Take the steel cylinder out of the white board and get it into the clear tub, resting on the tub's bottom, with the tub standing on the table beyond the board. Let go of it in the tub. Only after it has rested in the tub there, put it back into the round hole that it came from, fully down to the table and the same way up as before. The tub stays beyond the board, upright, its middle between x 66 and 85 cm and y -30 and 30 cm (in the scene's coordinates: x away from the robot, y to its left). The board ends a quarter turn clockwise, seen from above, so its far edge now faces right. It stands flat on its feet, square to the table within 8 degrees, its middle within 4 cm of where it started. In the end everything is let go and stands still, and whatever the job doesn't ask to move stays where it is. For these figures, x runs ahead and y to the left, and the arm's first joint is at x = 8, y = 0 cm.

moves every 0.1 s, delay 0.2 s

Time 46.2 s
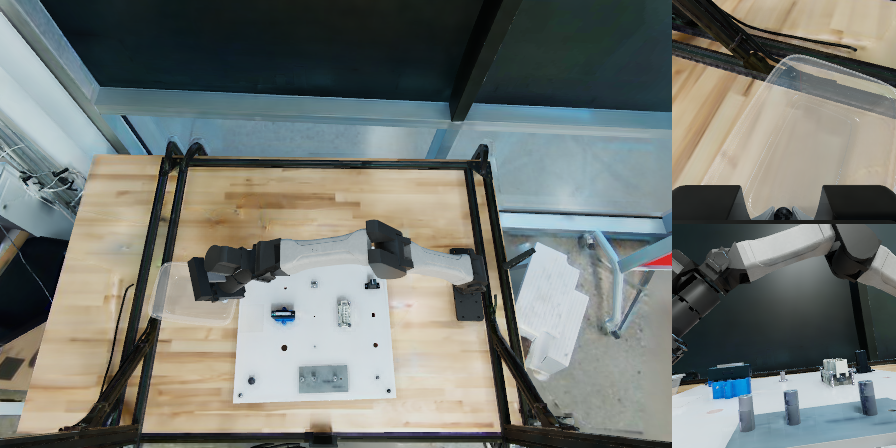C566 R435754308430567476467500595014

R493500499497498504490
R492497499497498504490
R493496499497498504490
R493495499497498504490
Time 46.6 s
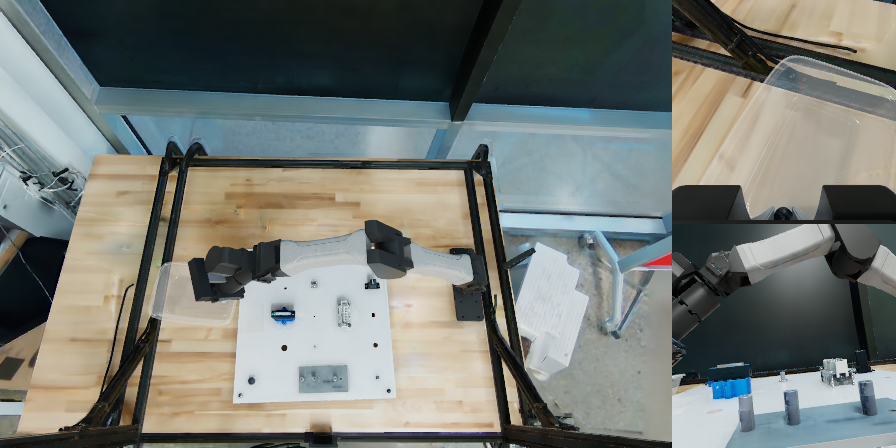C566 R434755308429566476467500595014

R494496499497498503490
R494495499497498503490
R494495499497498503490
R494495499497498503490
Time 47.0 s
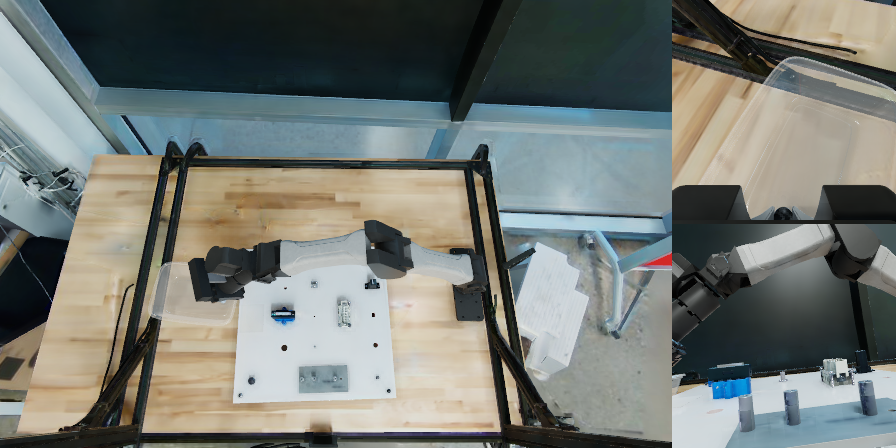C566 R434755308429566475467500595014

R495496500498499502490
R496496500
R497496499
R498495499
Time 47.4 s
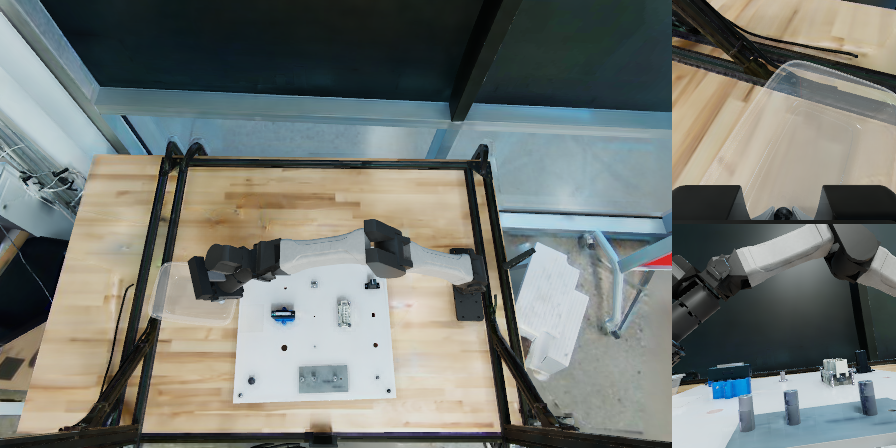C566 R433755308428564473466502594014

R498495499
R499495499
R499496499
R500498500
